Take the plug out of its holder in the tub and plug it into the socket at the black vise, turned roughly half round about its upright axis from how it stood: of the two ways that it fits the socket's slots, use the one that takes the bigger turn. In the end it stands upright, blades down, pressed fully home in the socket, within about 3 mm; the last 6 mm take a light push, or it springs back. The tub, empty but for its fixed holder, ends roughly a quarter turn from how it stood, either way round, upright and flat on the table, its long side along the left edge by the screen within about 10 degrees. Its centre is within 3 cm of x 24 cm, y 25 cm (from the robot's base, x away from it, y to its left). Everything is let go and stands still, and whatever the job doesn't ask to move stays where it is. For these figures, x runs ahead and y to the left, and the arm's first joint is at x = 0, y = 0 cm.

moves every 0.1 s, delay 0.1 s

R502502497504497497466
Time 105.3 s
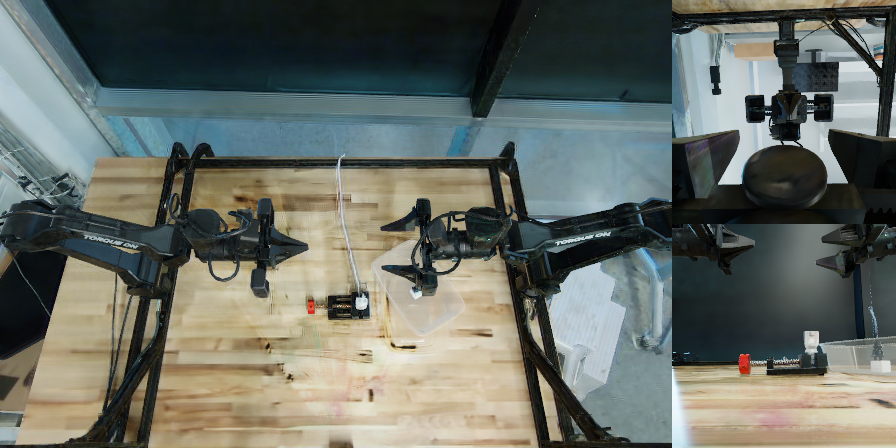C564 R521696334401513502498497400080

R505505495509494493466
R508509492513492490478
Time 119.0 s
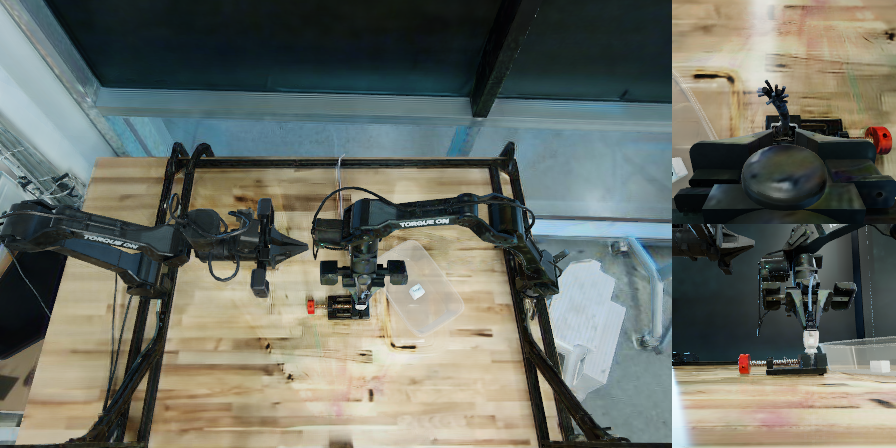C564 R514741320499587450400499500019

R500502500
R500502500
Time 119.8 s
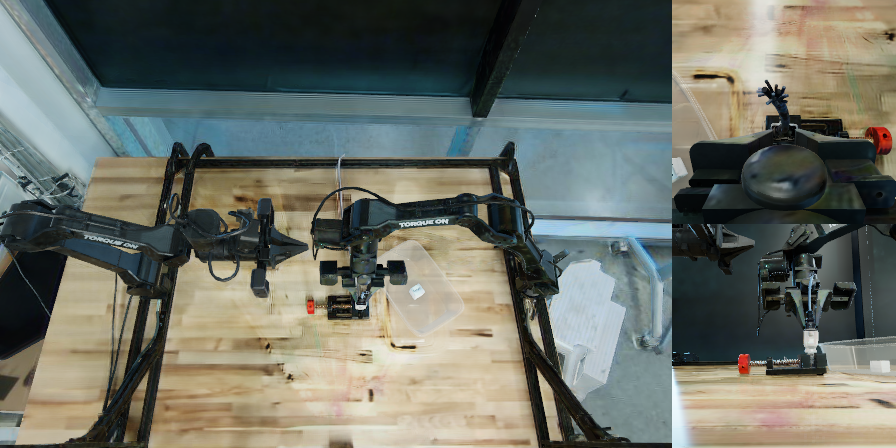C564 R514741320499587450400499500019

R500500500500500500531
R500500500500500500531
R500500500500500500526
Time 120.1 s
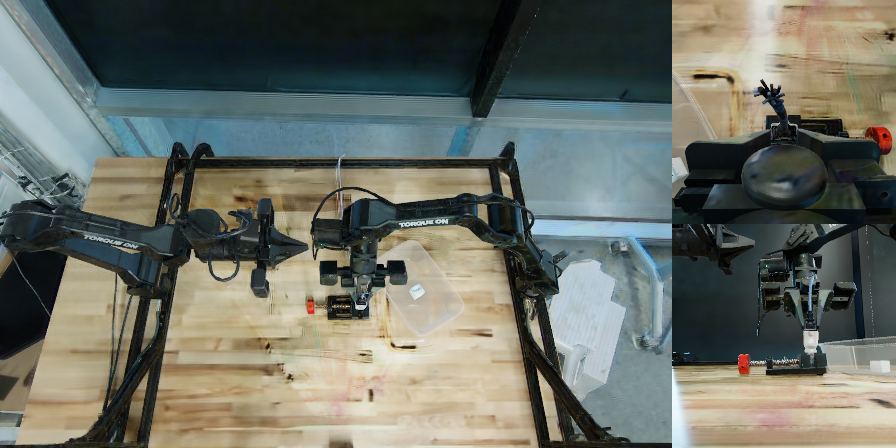C564 R514741320499587450400499500033

R500500500500500500507
hold
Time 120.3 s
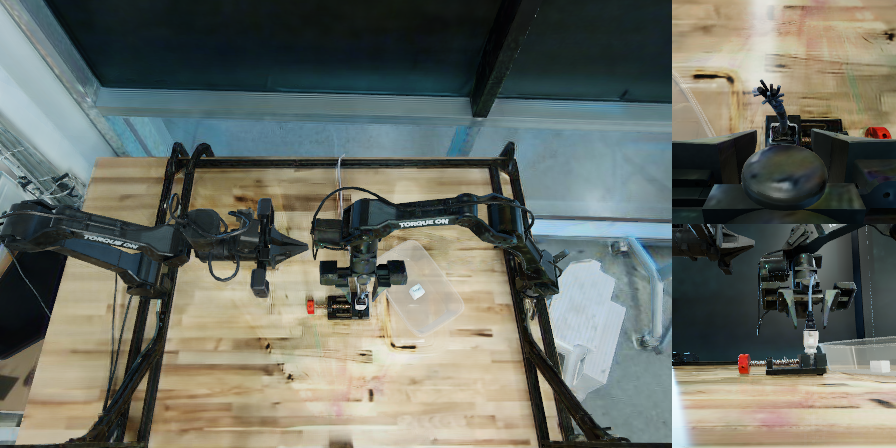C564 R514741320499587450400499500049

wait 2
R502495507
R504490514
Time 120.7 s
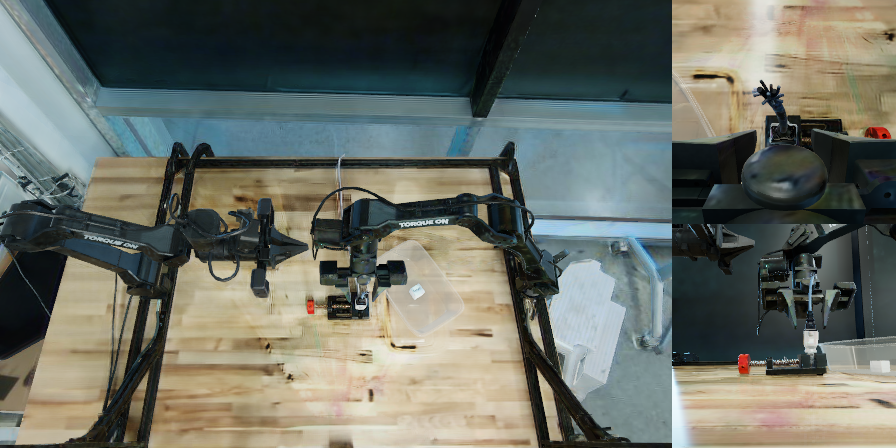C564 R513741320499587450400499500049

R514488520504497502500
R525488521507493503500
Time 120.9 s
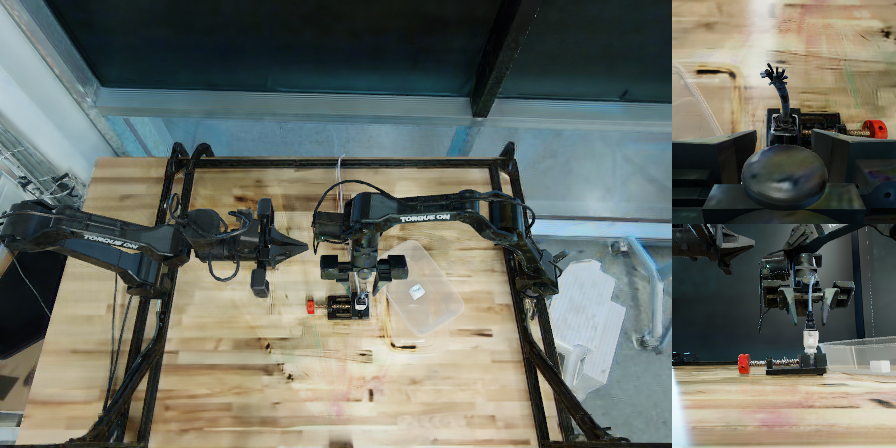C564 R515738323499587451400498499049

R521491515507493503500
R525496511507493503500
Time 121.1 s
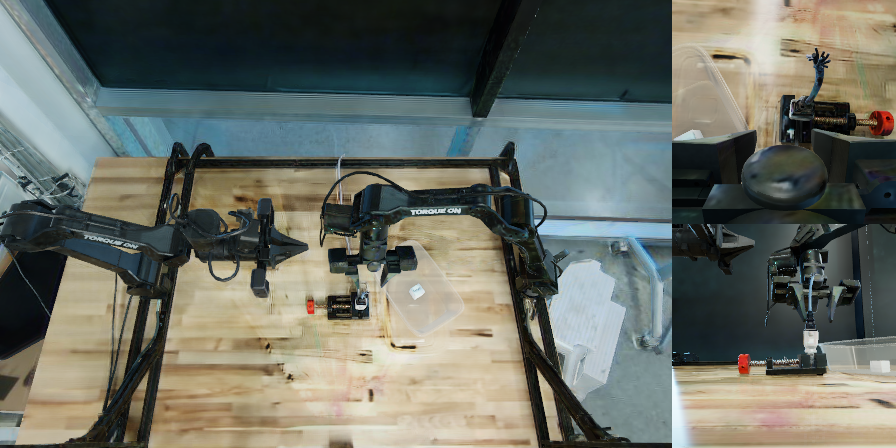C564 R519736327499589455400496494049

R531498508509492503500
R532499509509491503500
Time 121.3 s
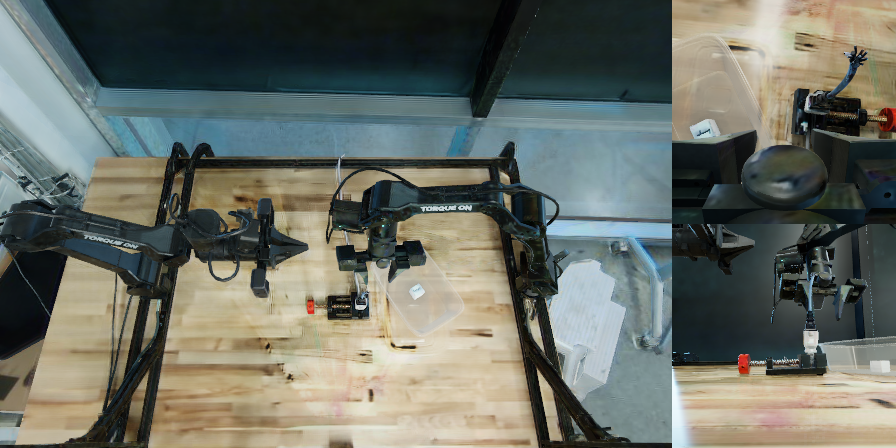C564 R525735329499591459401494489049

R533502507510490503500
R533505504511489504500
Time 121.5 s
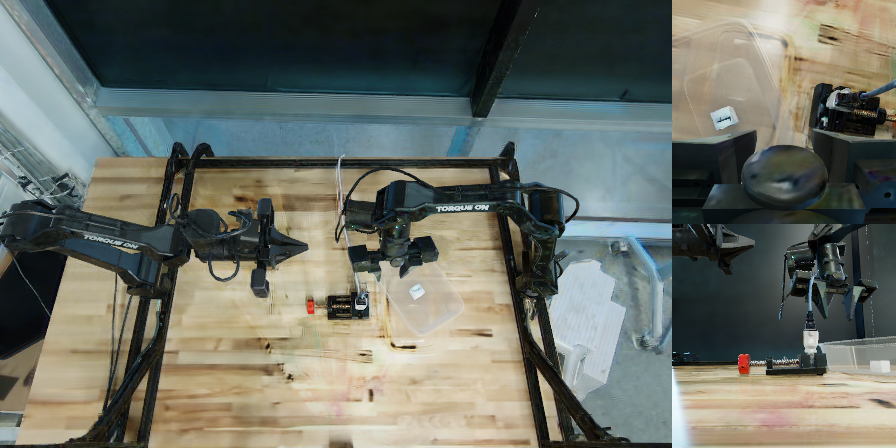C564 R531735331500594465402493482049

R525505502509491503500
R520507500508491502500
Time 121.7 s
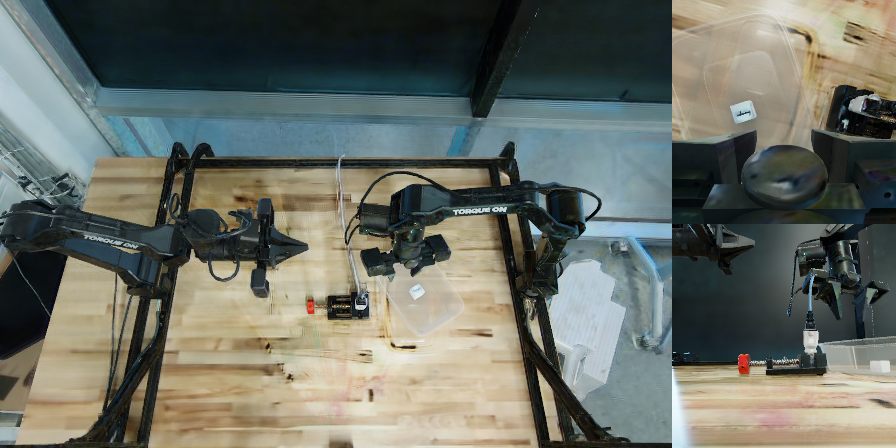C564 R538736332500596472404492474049

R519508499509491502500
R517509499509491501500
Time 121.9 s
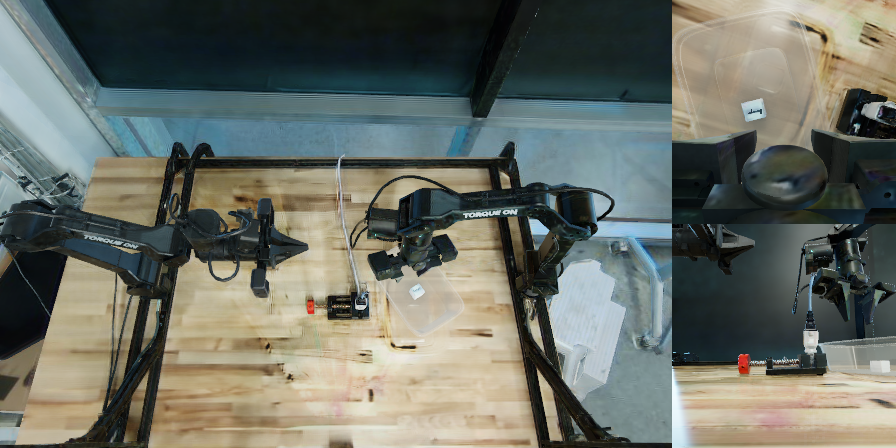C564 R541737332500597477406492468049

R510504500505495501500
R508504499505495501500
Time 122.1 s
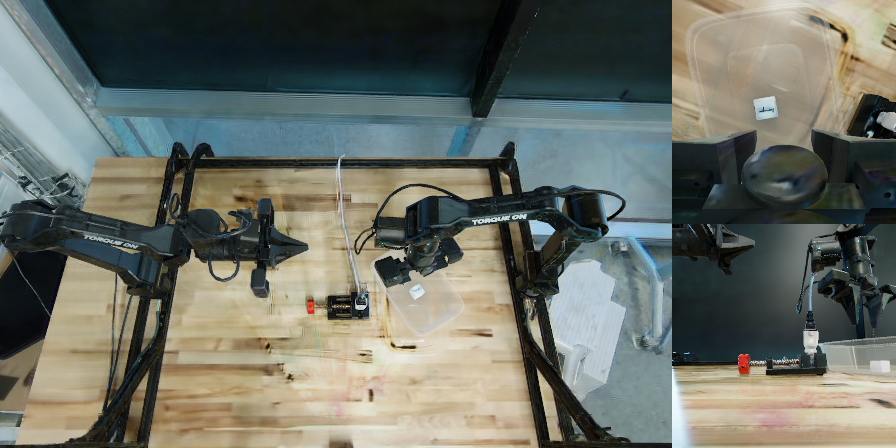C564 R545739332500599484408494462049

R507506499506493501500
R507506499507493500500
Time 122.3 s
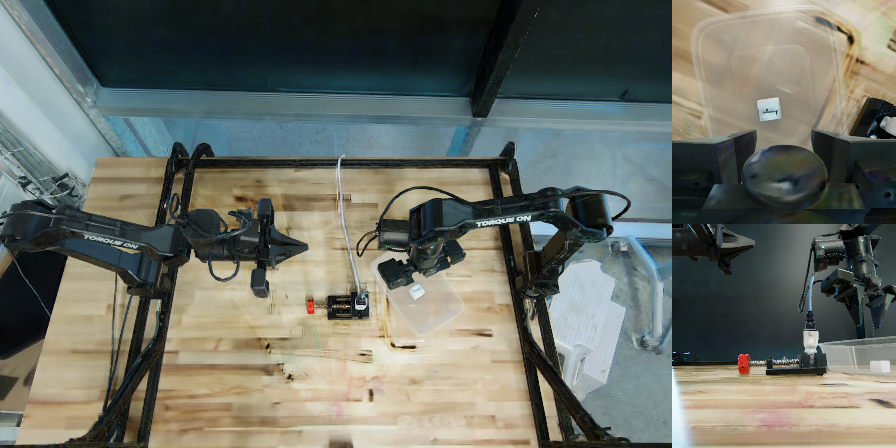C564 R546739331500599486409494459049

R506505500505495500500
R505504499504496500500
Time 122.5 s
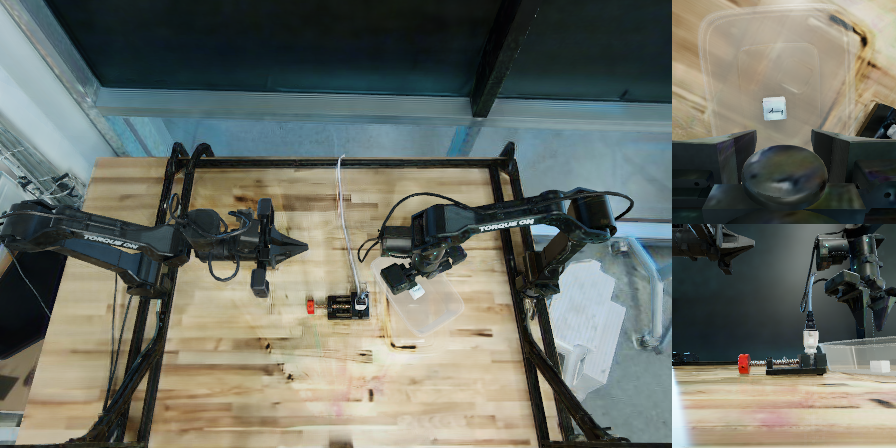C564 R547740331500600490411495454049

R505504499504495500500
R504504499505494500500
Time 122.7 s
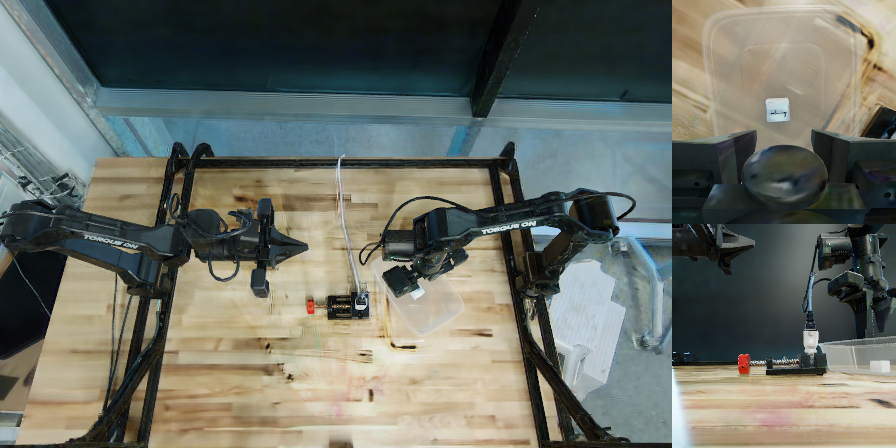C564 R548741331500600493412497452049

R504505499506494500500
R504504499505495500500
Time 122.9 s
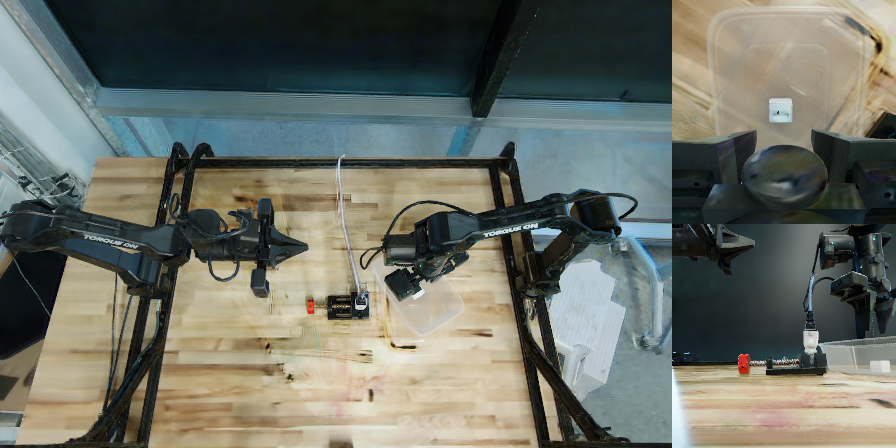C564 R549742331500600496415498448049

R502502500502498500500
hold
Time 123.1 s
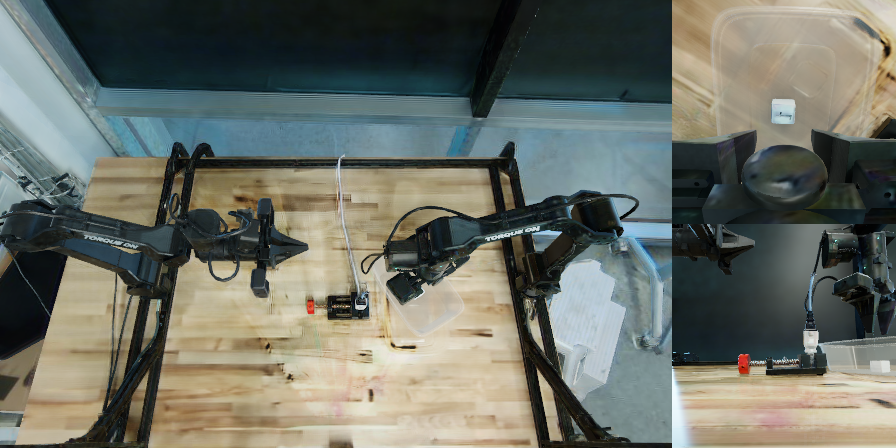C564 R549743331500600500416500445049

hold
hold
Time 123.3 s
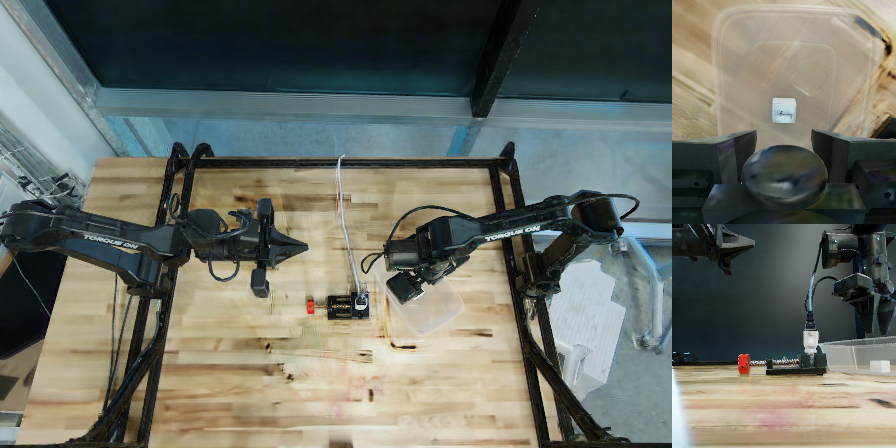C564 R549743331500600500416500445049

hold
R499514499
R499528499
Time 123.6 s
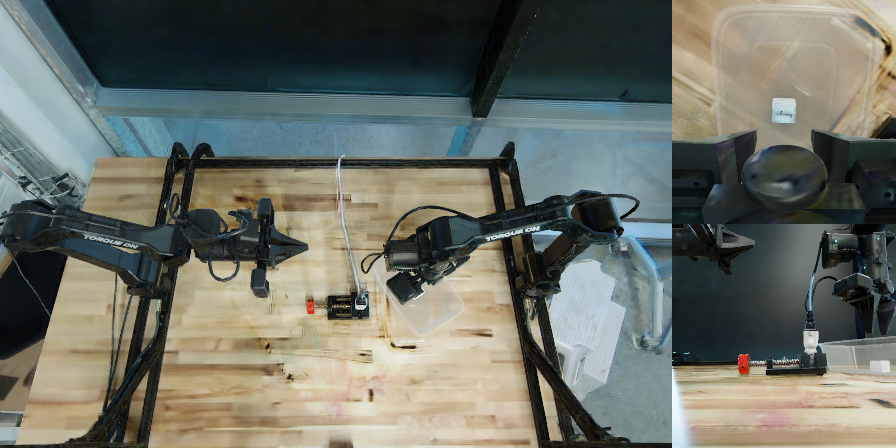C564 R549744331500600500416499445049

R500534499
R500530500
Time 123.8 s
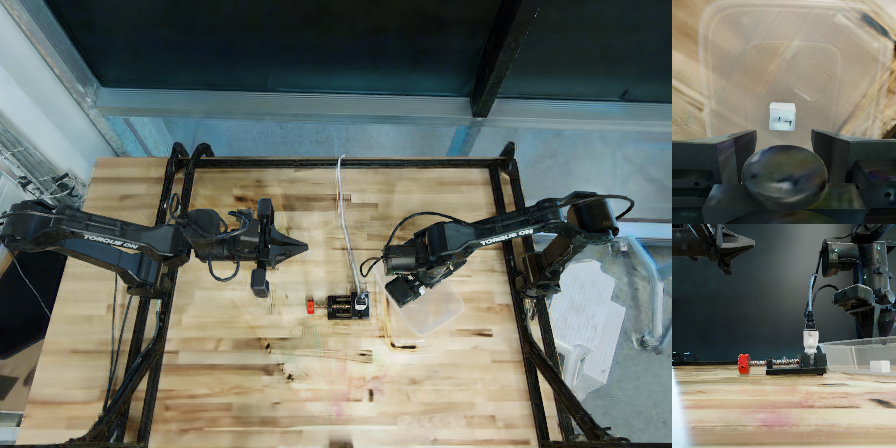C564 R549750331500600500416499445049

R500518500
R501513500
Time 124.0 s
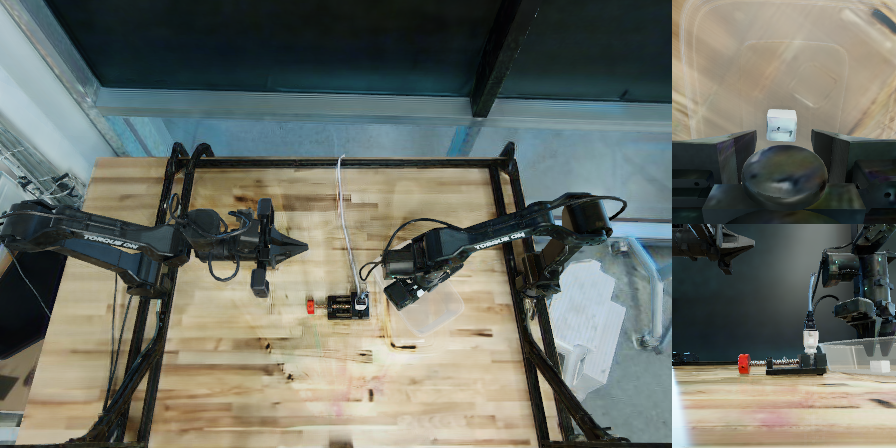C564 R549755330499600500416499445049

R500514499
R501513500
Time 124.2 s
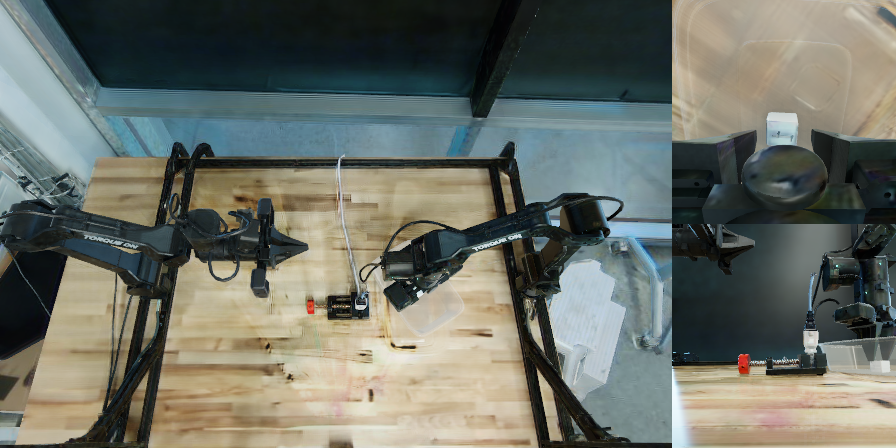C564 R549758330500600500416500445049

R501508501
R501503500501500500460
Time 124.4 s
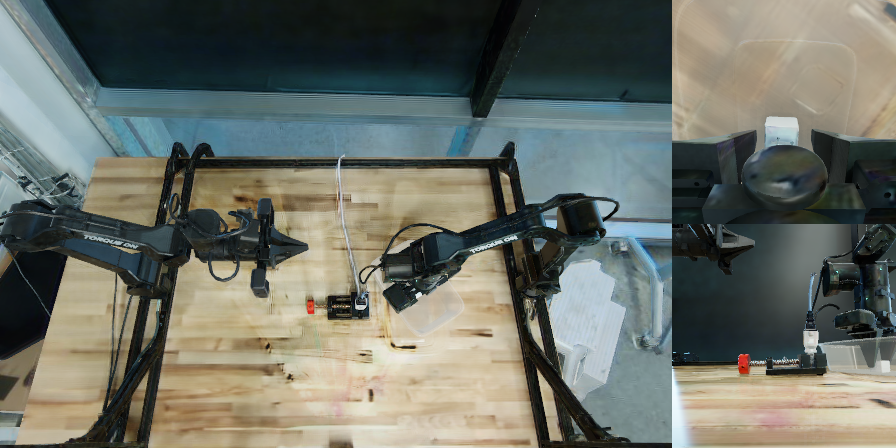C564 R549759330500600500416499445049

R500502499501500500460
R501501499500500500463
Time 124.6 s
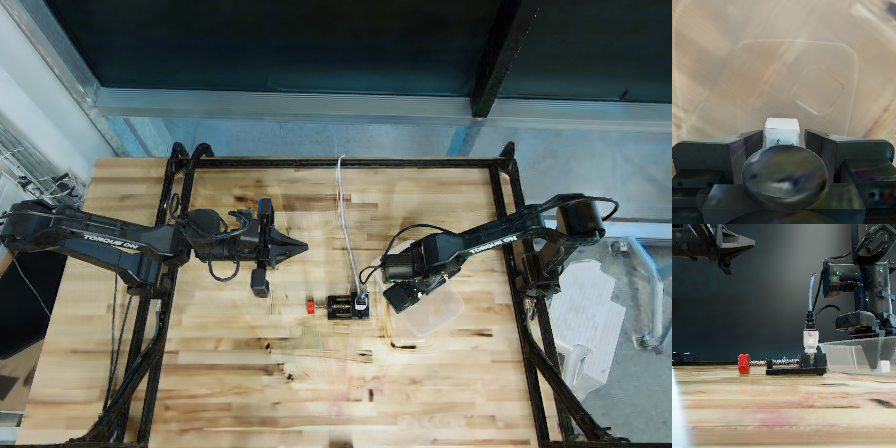C564 R549760330499600500417500445033

R500500501500500500472
R501500500500500500472
